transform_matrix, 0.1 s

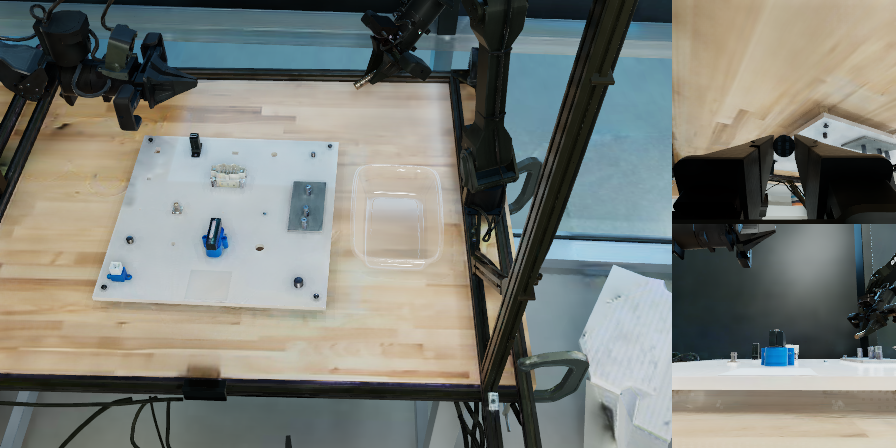R 206 -238 113, 57 30 -76, -47 88 -1, 16. Camera 237 900 1015, 2 -64 -76, -100 -3 0
matrix: -0.670 -0.472 0.573 0.206 -0.367 0.881 0.298 -0.238 -0.646 -0.011 -0.763 0.113; gripper: 0.016

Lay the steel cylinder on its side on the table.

matrix: -0.613 -0.502 0.610 0.207 -0.364 0.865 0.346 -0.252 -0.701 -0.010 -0.713 0.098; gripper: 0.000
